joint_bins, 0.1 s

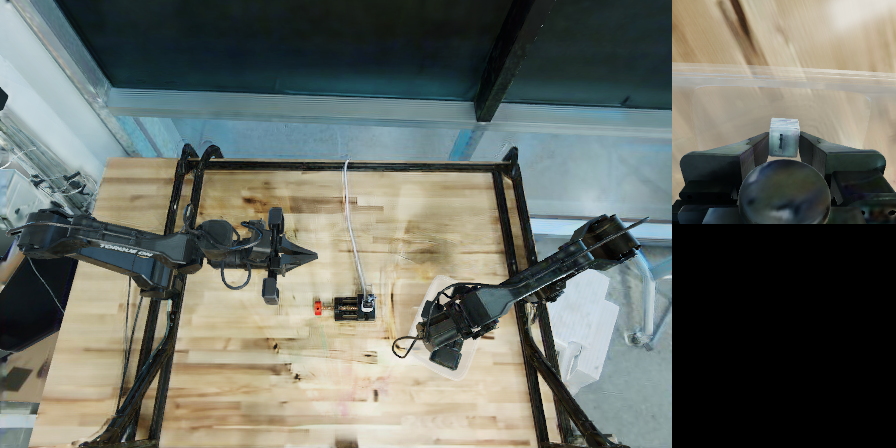R joints 25 90 53 -53 0 49, 225 108 45, -1 0 -100, 40 92 0, 26. Camera 502 288 1044, -1 -42 -91, -100 -1 1

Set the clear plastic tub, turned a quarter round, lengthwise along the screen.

134 132 133 127 128 141 0
